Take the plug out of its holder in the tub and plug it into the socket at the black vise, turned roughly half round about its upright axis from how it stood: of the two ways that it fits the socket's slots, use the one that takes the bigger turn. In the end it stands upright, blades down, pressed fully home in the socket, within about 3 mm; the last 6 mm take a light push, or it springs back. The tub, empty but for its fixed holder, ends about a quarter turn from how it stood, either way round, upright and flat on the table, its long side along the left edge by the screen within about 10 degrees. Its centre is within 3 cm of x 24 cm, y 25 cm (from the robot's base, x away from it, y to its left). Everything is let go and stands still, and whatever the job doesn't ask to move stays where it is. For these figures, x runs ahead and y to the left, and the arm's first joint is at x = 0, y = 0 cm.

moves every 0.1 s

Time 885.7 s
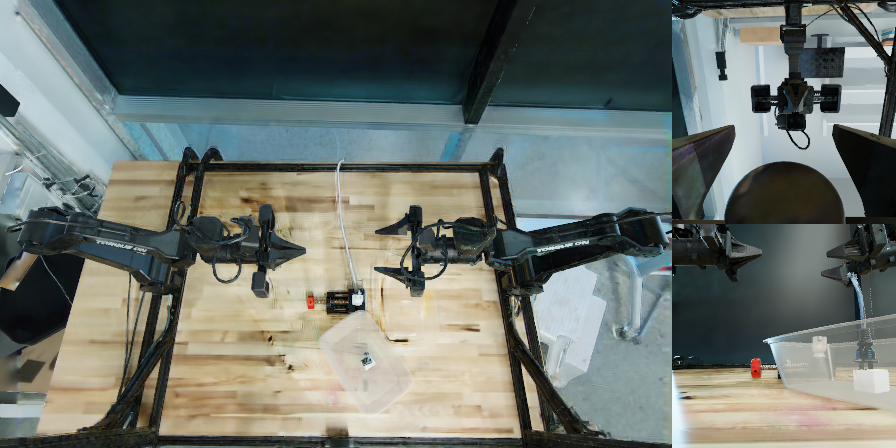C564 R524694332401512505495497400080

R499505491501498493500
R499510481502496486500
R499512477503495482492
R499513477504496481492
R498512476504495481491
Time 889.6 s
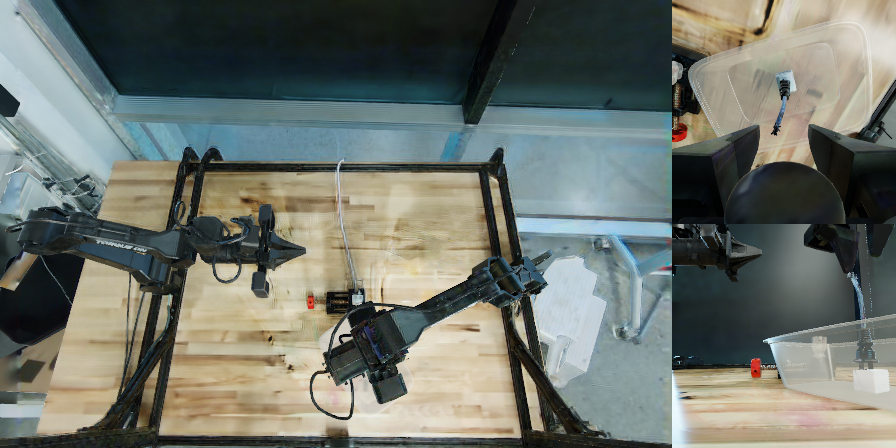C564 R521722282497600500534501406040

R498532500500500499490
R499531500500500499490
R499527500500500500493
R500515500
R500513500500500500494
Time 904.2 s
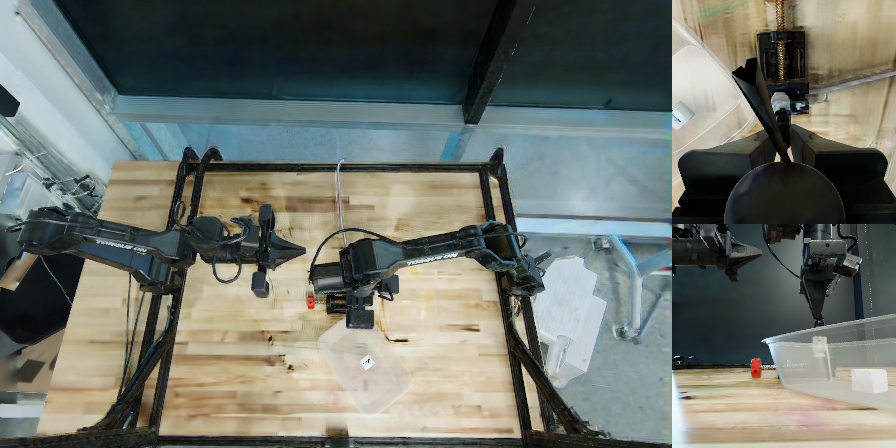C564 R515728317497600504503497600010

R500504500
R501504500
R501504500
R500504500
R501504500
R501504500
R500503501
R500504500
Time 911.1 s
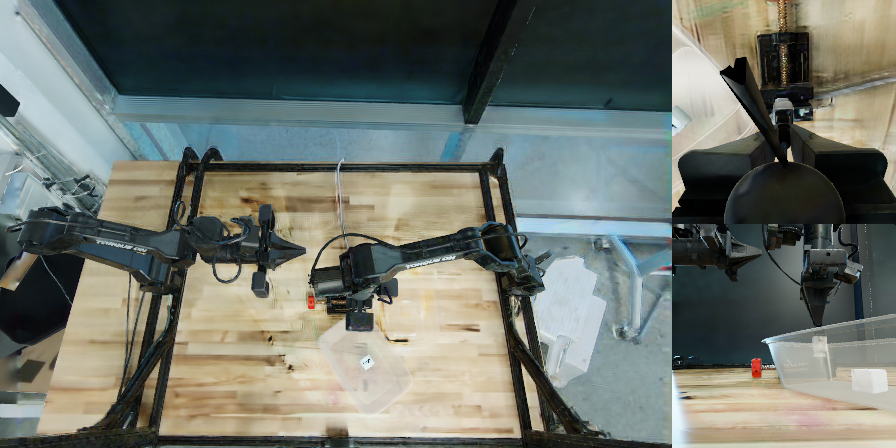C564 R515732317497600504503496600010

R501499499500500500521
R500496499500500500521
R500498500500500500517
R500497500
hold
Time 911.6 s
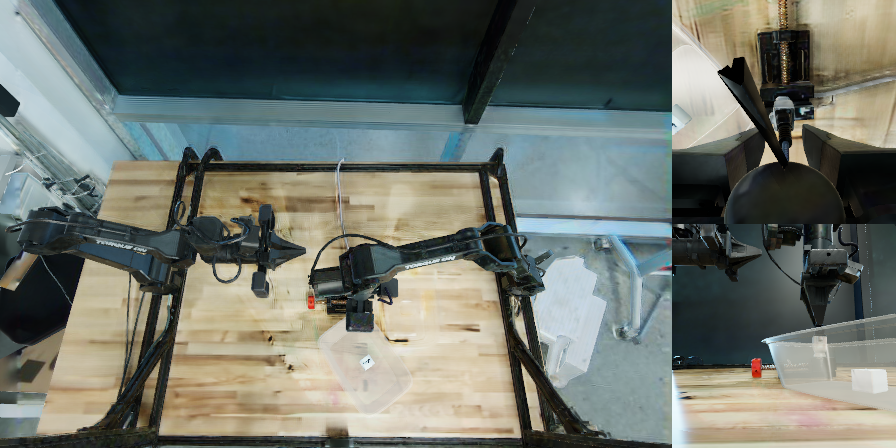C564 R515732317498600504503496600030

R499498500
hold
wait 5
R510491500
R520482500
R523483497499503500508
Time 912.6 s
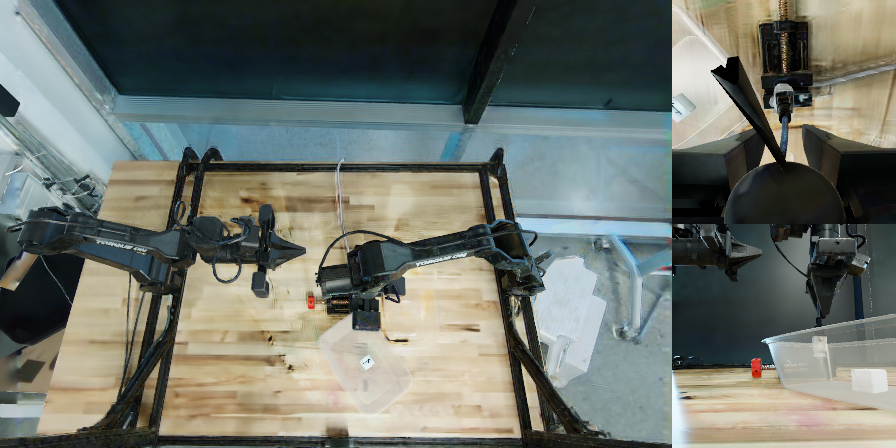C564 R520727316497600503504497600031

R519487495497506500508
R516494487494511501505
R514498482493515503500
R512505473492517503500
R510509468492517503500
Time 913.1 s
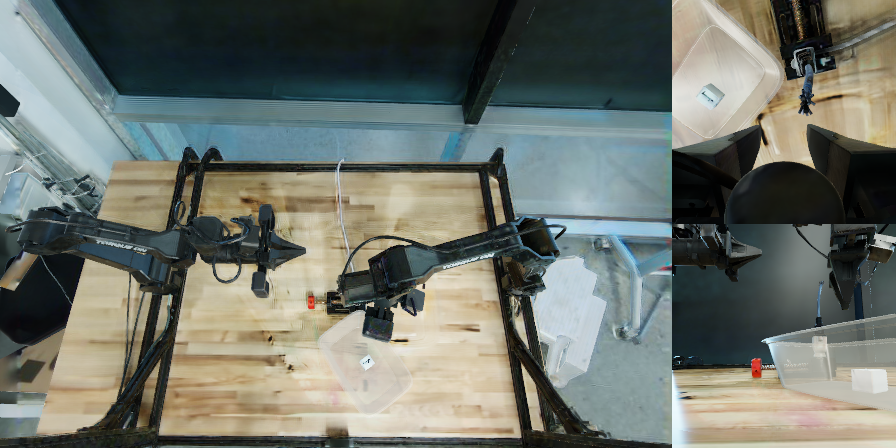C564 R527725308493600495526507596037

R507507478495511502500
R507509478495511502500
R507511476494512502500
R506510479495511502500
R506509485494511502500
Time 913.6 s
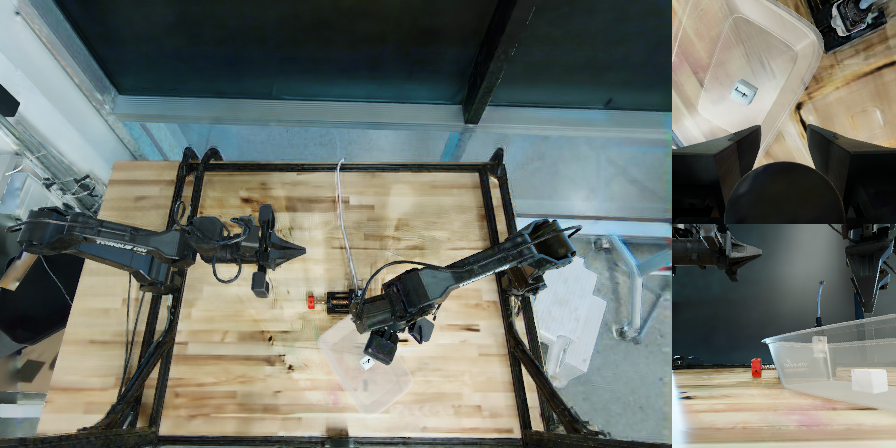C564 R530730297487598488544516588037

R507511487494512502500
R506509490495510502500
R505508495495511502500
R505507496493515503500
R505508496492517502500
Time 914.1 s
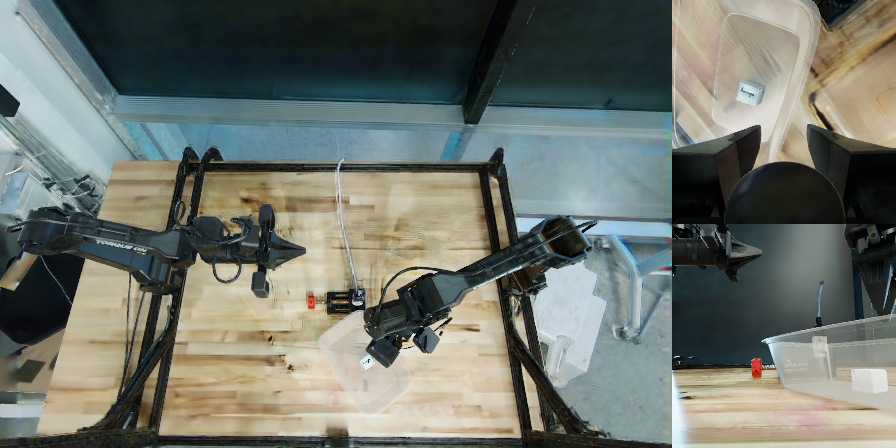C564 R533734293478596483562527574037

R505507497493514502500
R504506499495511502500
R503506499496509502500
R503505499496509502500
R503505500496509501500
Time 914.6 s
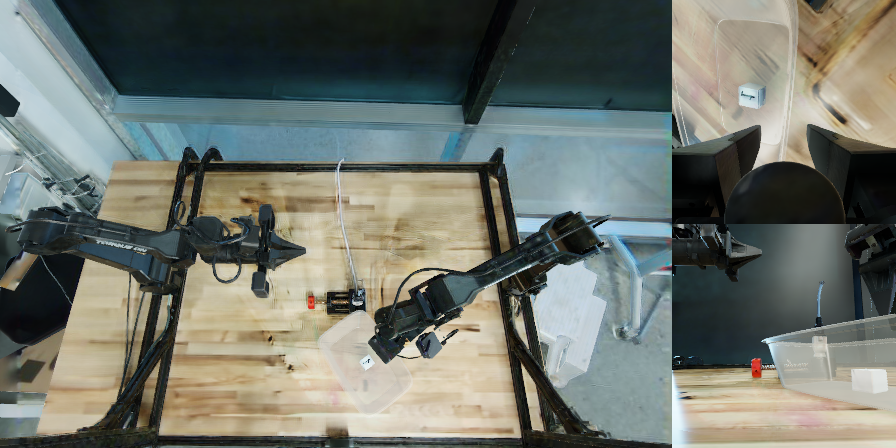C564 R535736292471594479573535559037

R503505500496508501500
R502504500497505501500
R501503500
hold
hold
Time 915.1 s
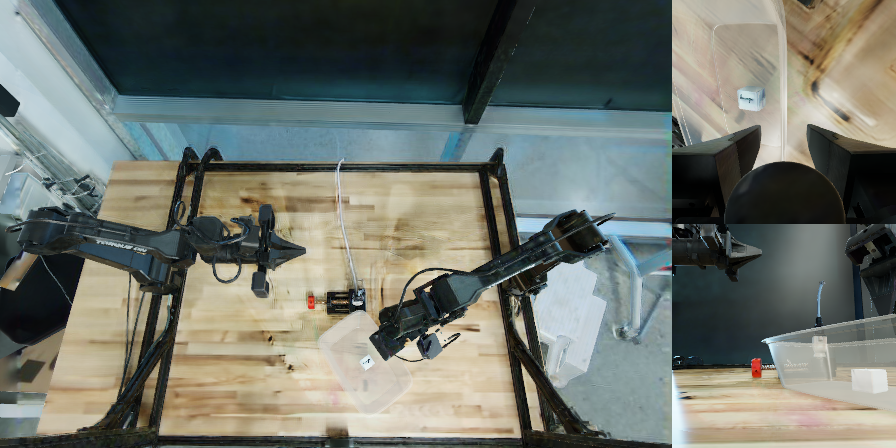C564 R536738292469592478576538553037

hold
R497509498
R494516496
R493519496
R496512498
R497508498500500500485
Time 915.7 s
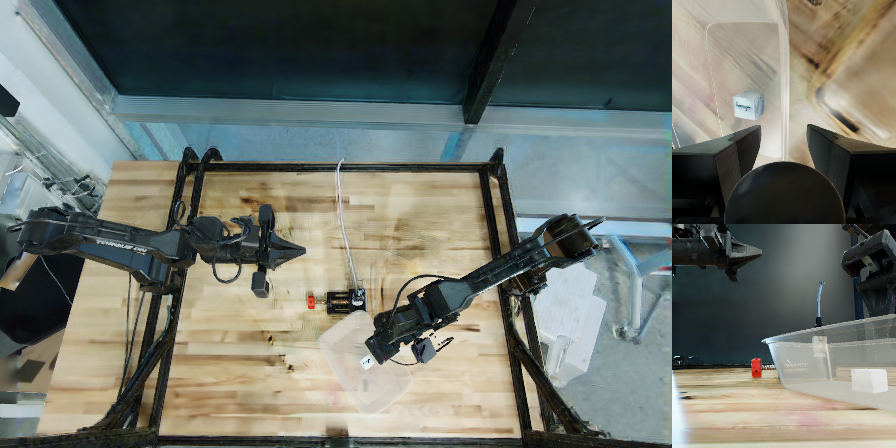C564 R533743291469592478576538553035

R497509498500500500485
R497509498500500500490
R497507499
R498507499
R498507499
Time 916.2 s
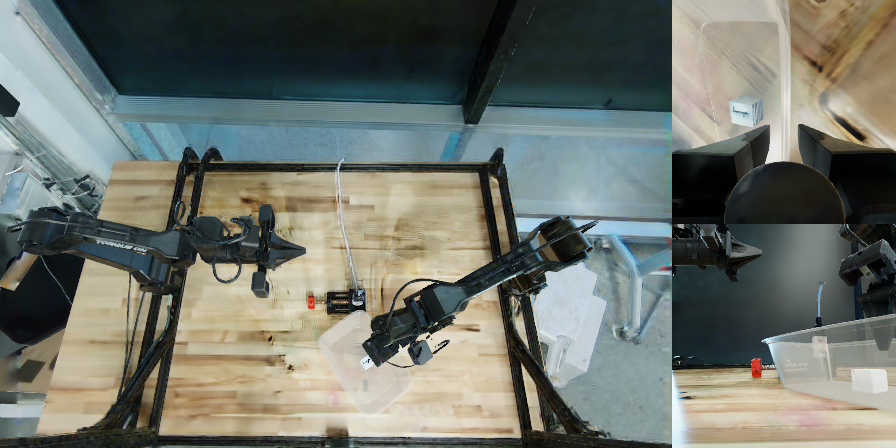C564 R532747290469592478575538553023

R498506499
R498506499
R499505499
R500503500501501499478
R500501500500500499478
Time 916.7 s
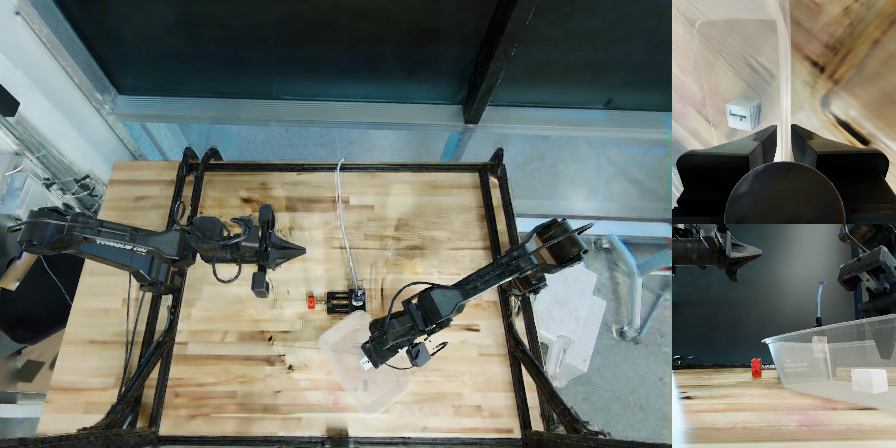C564 R532749289469593478576538553007

R499500501500500500489
hold
hold
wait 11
R506494499
R511488499
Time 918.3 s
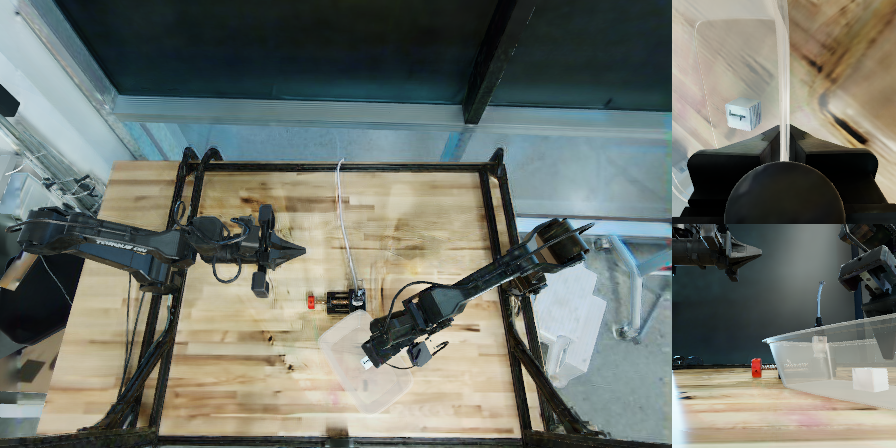C564 R533748289469593478576537553003

R523489498
R531494498
R532498498
R532496499499497500498
R534496501500494501498
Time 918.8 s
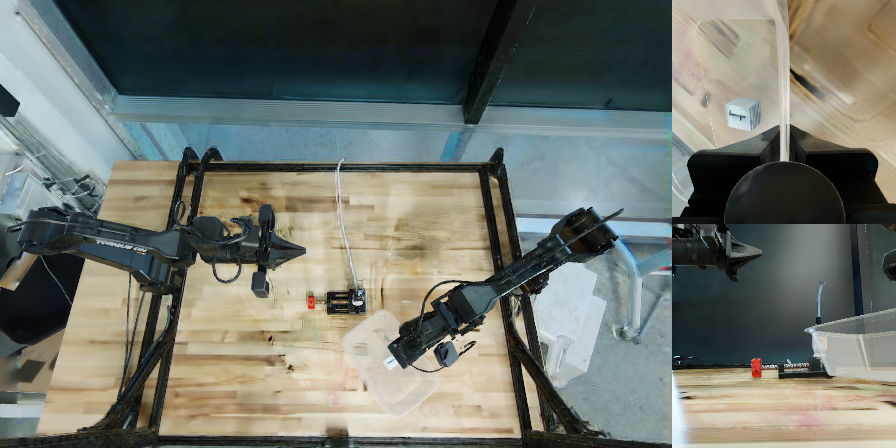C564 R548745289470593478575538555003

R523497500500495501498
R520498502500490500498
R523496504500484501498
R527498502500481500498
R525498498500481500498
